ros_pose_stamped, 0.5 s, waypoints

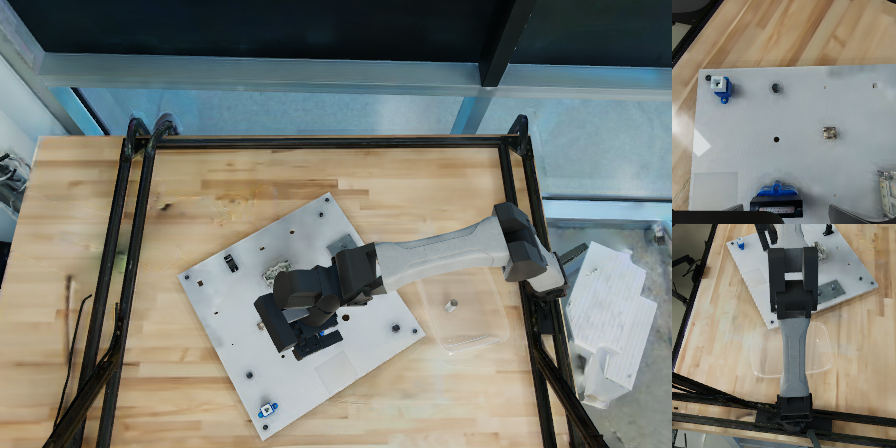R 492 102 118, 46 25 -85, 49 -87 1, 74. Camera 451 300 1072, -1 -39 -92, -100 0 1
pose: {position: {x: 0.4923, y: 0.1024, z: 0.1175}, orientation: {x: -0.930, y: -0.247, z: -0.265, w: 0.063}}
gripper: {position: 0.0738}

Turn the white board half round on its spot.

pose: {position: {x: 0.4852, y: 0.1055, z: 0.1032}, orientation: {x: -0.933, y: -0.259, z: -0.239, w: 0.071}}
